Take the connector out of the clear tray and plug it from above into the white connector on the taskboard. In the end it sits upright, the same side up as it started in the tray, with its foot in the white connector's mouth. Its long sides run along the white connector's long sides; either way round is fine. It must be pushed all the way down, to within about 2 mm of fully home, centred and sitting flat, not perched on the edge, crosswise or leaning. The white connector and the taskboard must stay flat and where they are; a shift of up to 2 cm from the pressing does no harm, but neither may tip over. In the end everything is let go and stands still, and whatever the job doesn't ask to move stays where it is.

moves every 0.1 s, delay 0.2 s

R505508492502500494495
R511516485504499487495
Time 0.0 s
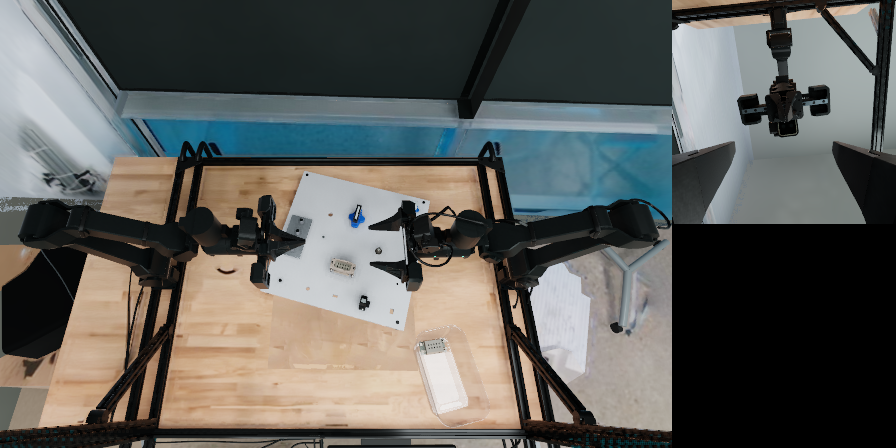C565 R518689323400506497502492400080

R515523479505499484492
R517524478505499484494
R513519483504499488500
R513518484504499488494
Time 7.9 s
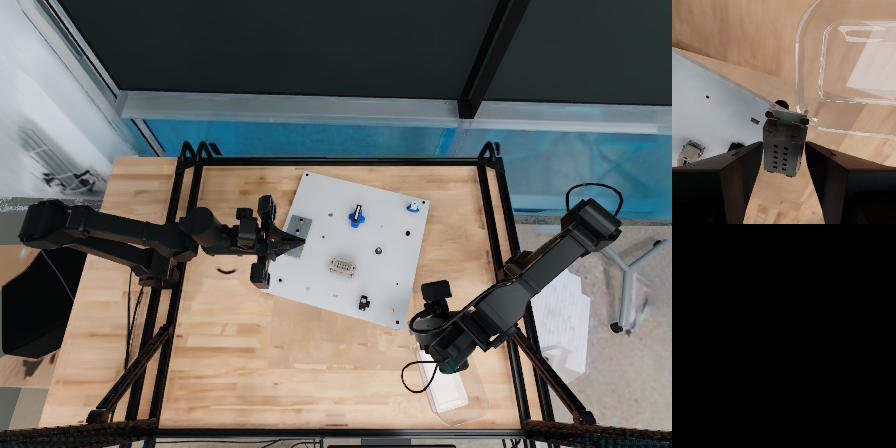C565 R551729288468594512519519404034

R495499504
R496499503
R498499500
hold
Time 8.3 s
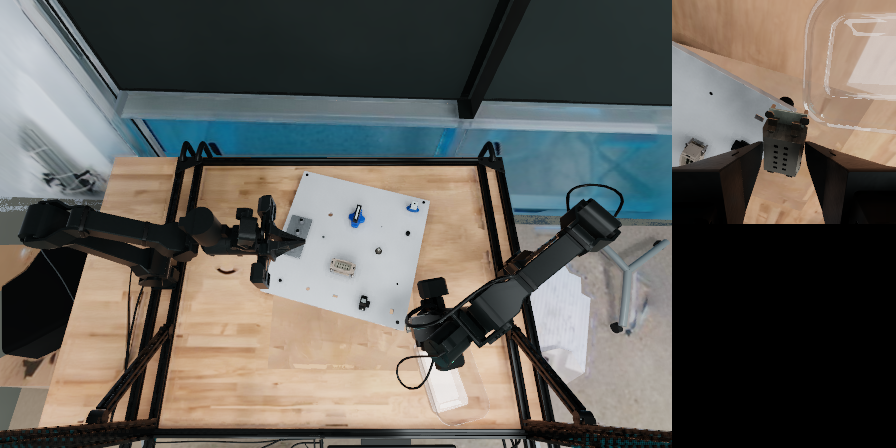C565 R549729290468594512519519404034

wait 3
R491499508500502501490
R482499516500505501490
R475498522500507501490
R473497523500507501490
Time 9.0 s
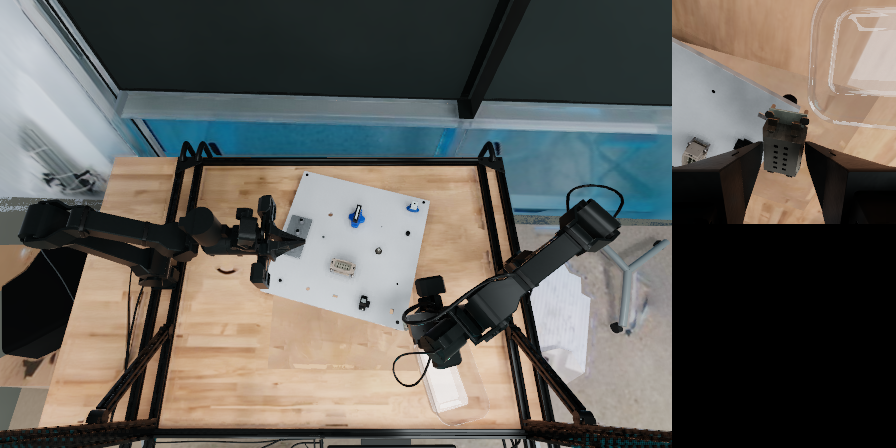C565 R546729293468594513516519403034

R476497521500506500490
R476497522500506500490
R474497523500507500490
R473498525500507500490
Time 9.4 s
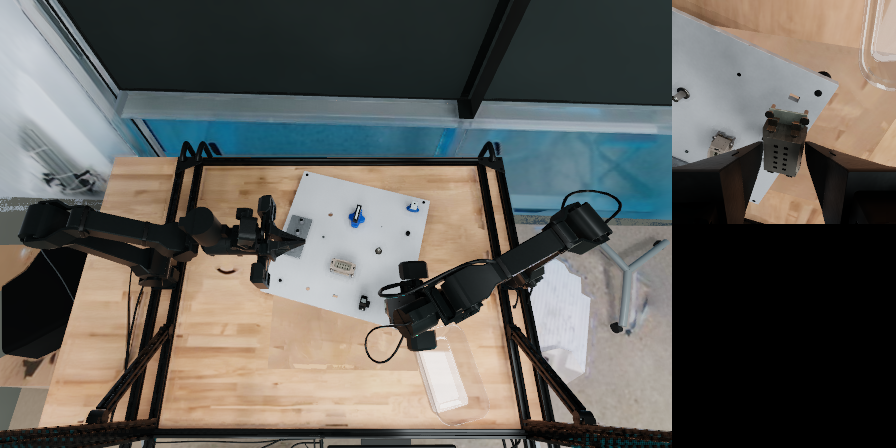C565 R535728302469594515507518402034

R483498515500504500490
R483498516500504500490
R477498519500506500490
R472497526500508500490
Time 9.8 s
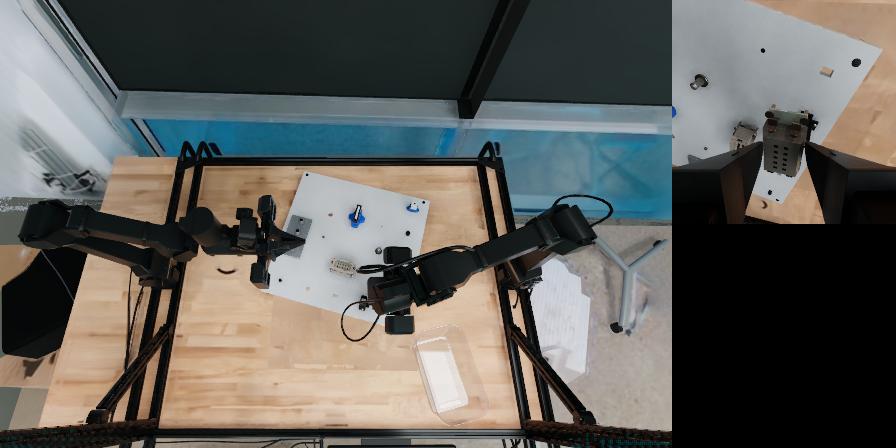C565 R527727309470594518500518402034

R483498516500505500490
R483498515500504501490
R478499519500504500490
R476499522500505500490
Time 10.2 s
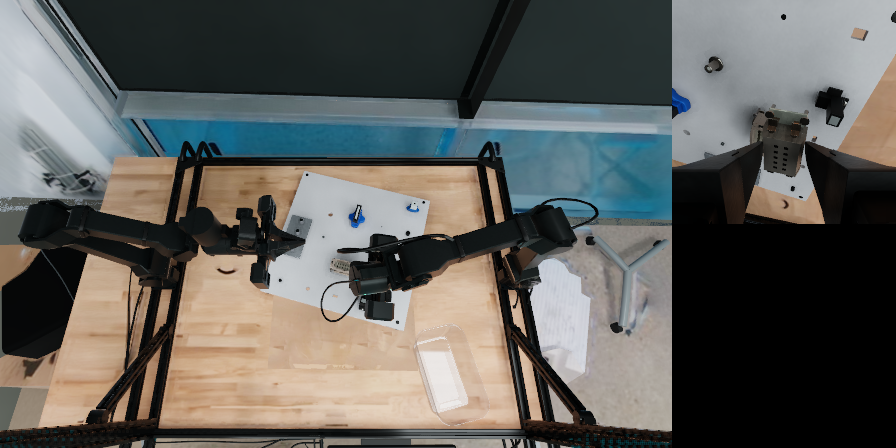C565 R518727316472594520492518402034

R483499516500504500490
R487504511500503500490
R488507510500503500490
R490508510500503500490
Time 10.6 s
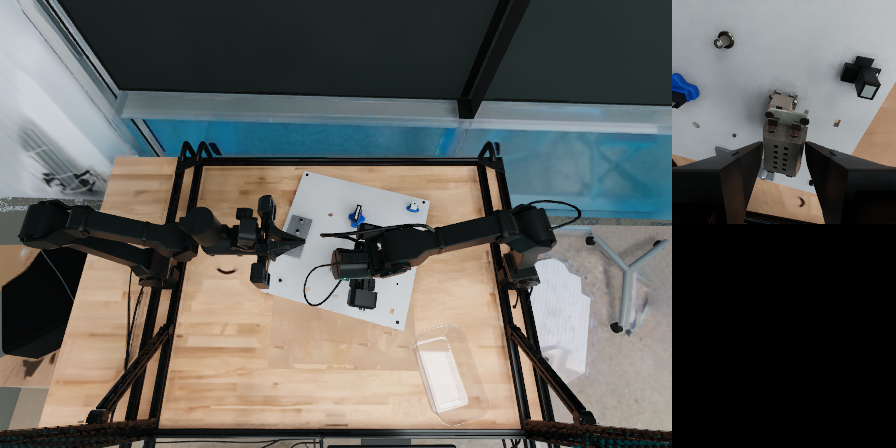C565 R510728324473594522486519403034

R492505507500503501490
R493503505
R494504505500502500490
R496503505
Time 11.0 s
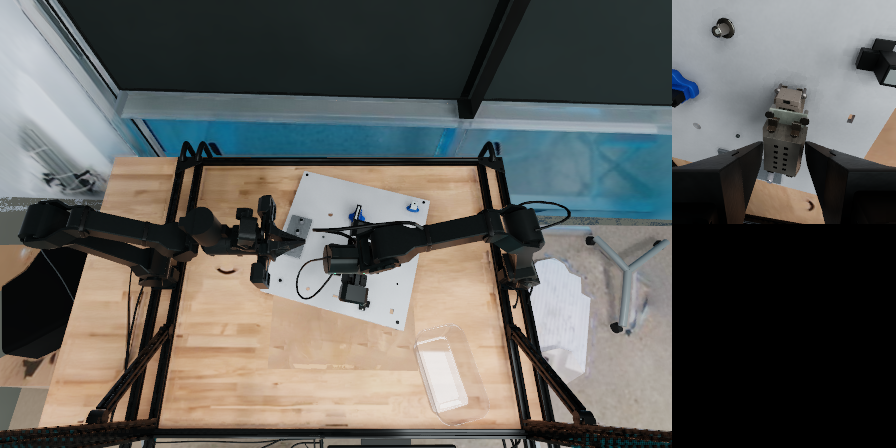C565 R507730327474594523483519403034

R496502504500502500490
R496503504
R496503503
R497502503
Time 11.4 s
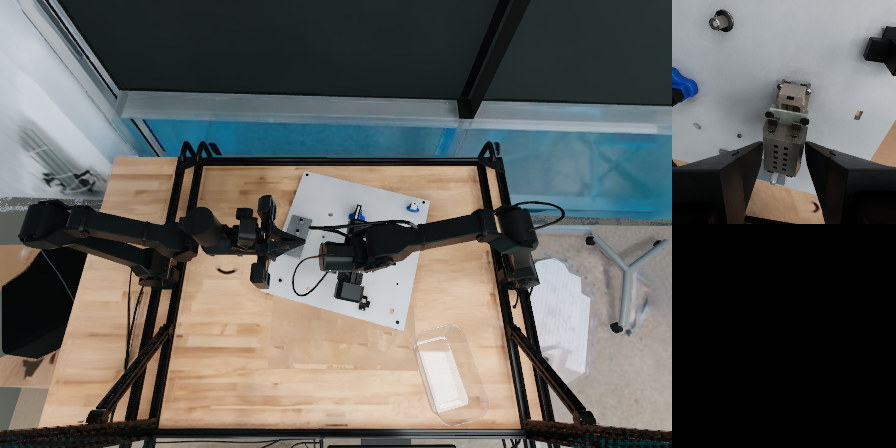C565 R505732328475594523481519404034

R498500501
hold
hold
hold
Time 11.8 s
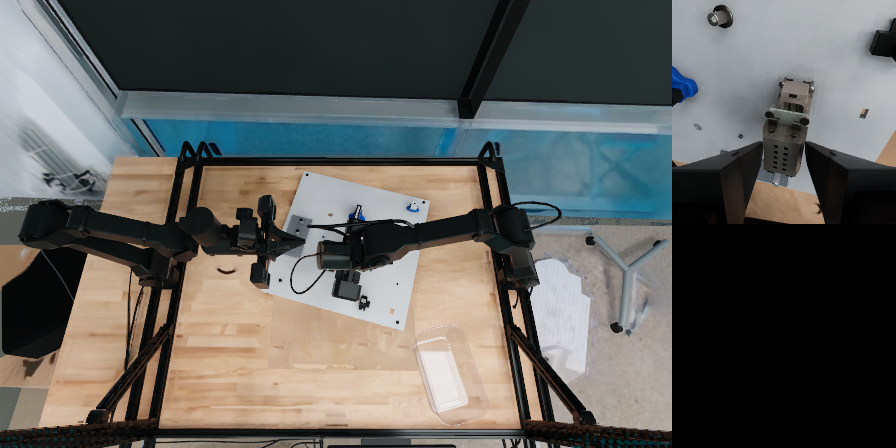C565 R504733329475594523480519404034

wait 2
R501503501
R501505502
R502507501
R500505500
R500505499
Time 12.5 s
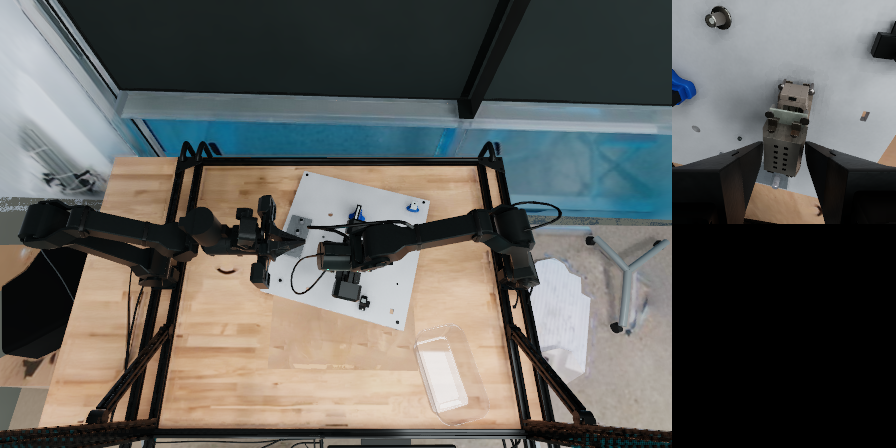C565 R505734329475594523480519404034

R500505500
R500506500
R500506500
R501506500
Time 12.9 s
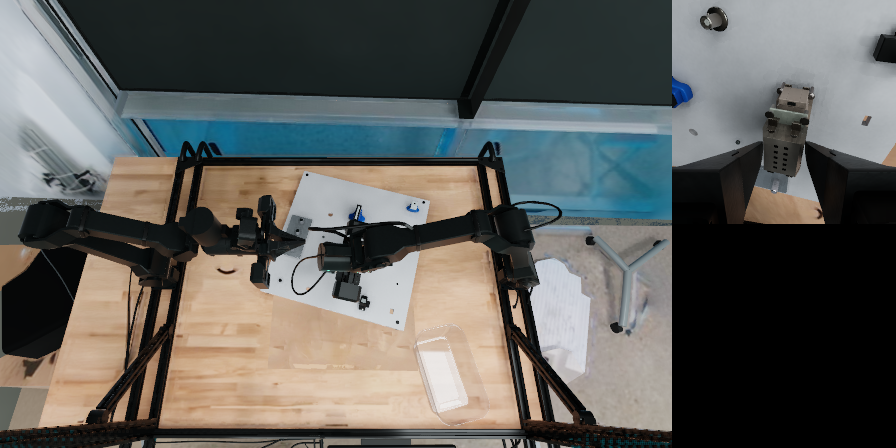C565 R504736329475594523480519404034

R501506500
R500505500
R500504500
R500502500
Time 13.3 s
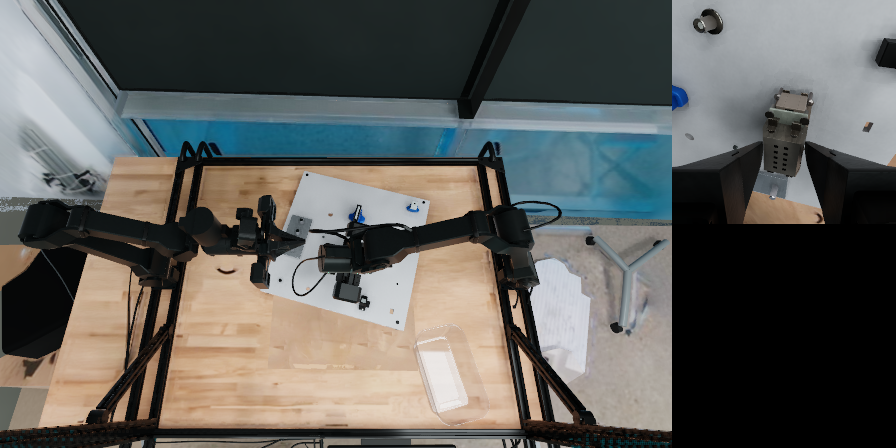C565 R505738329474594523480519404034

hold
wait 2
R500501500500500500515
R500501500500500500515
R500500500500500500513
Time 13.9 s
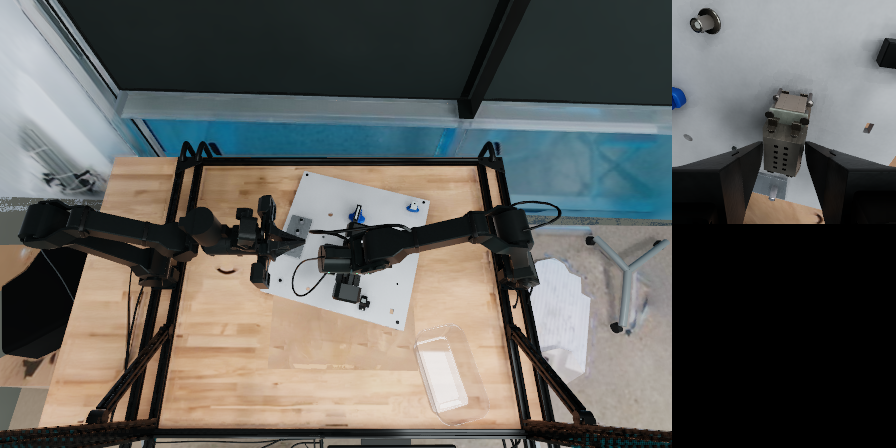C565 R504738329474594523480519404034

hold
hold
hold
hold
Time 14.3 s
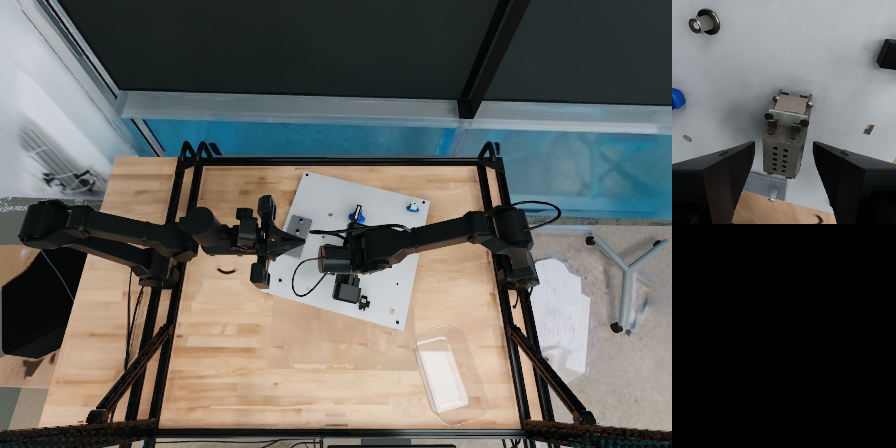C565 R505739329474594523480519404047

R503493498
R505486496
R509477494
R512471492
R516468491
R519467491
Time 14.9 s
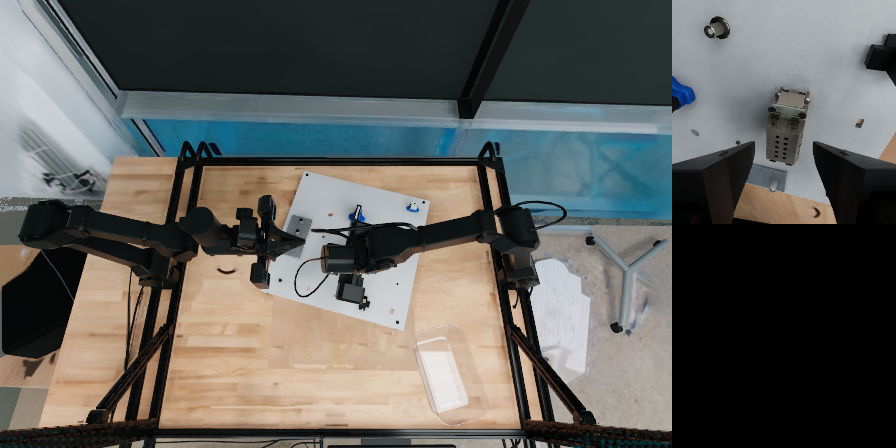C565 R508731327475594523481519404047

R512480494
R504493498
hold
hold
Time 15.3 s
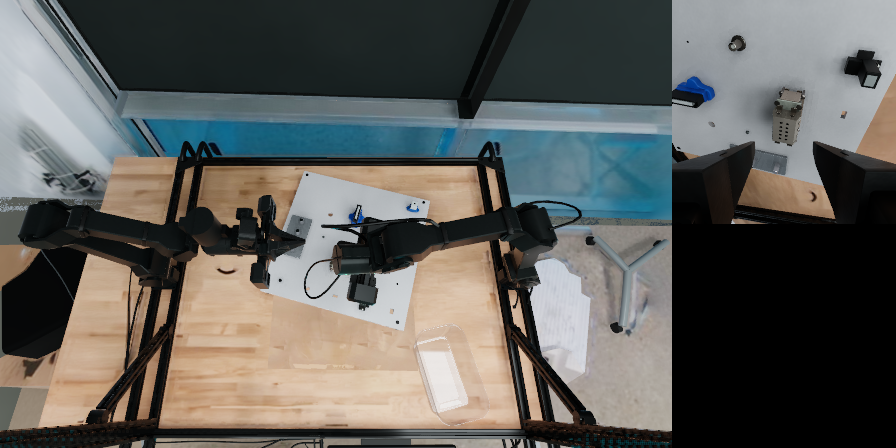C565 R512722325474594523481519404047

hold
hold
hold
hold
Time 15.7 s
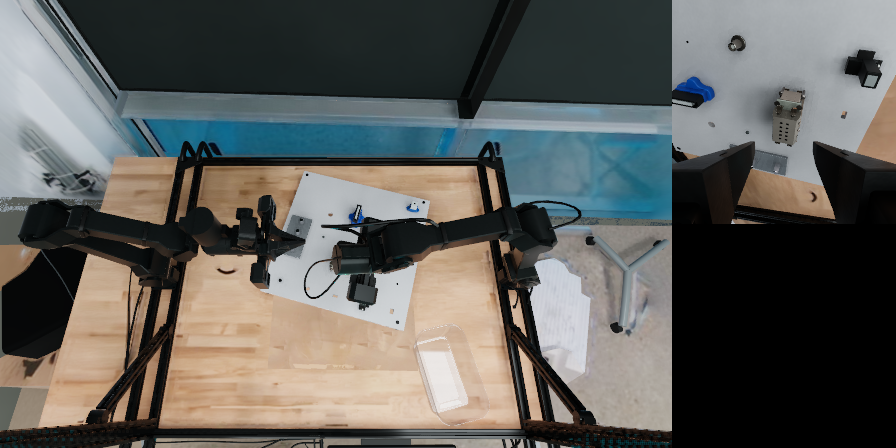C565 R512722325474594523481519404047

hold
hold
hold
hold
